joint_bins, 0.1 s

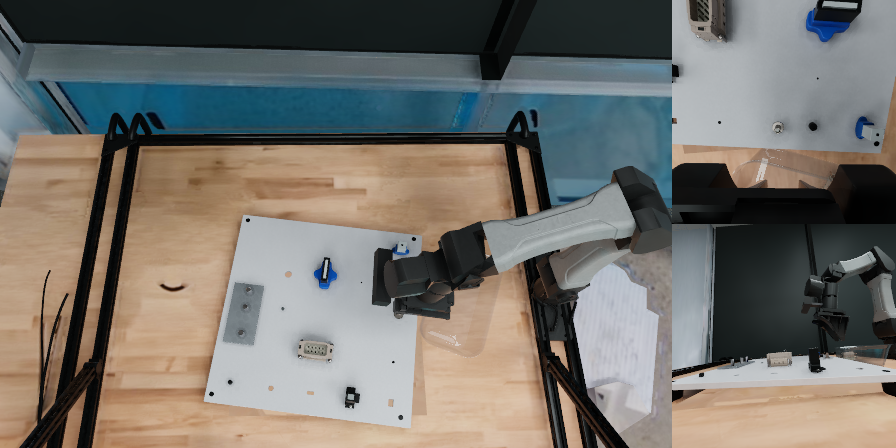R joints 10 87 64 -57 3 14, 254 47 99, 19 -3 -98, -8 -100 1, 37. Camera 450 313 1056, -2 -41 -91, -100 1 2

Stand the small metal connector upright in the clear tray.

127 130 130 129 127 124 127
